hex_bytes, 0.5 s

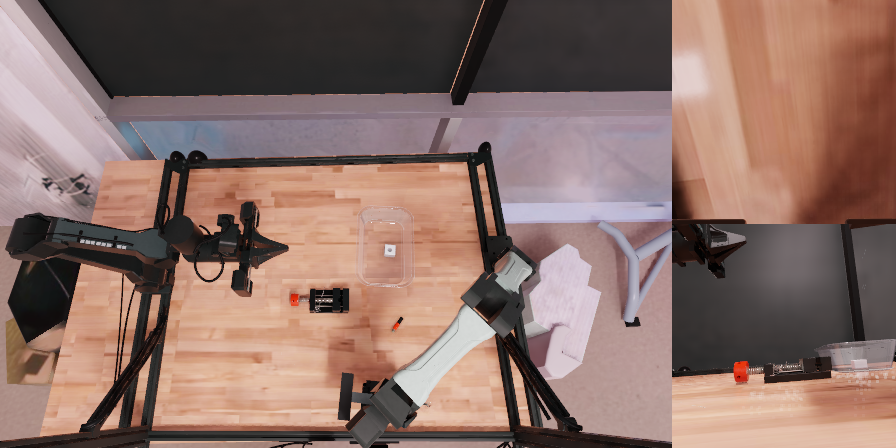R 150 1040 4, 2 100 2, 11 -2 99, 9. Camera 1067, 0 92 40, 100 0 0

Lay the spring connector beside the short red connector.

80080580E800800800FFF
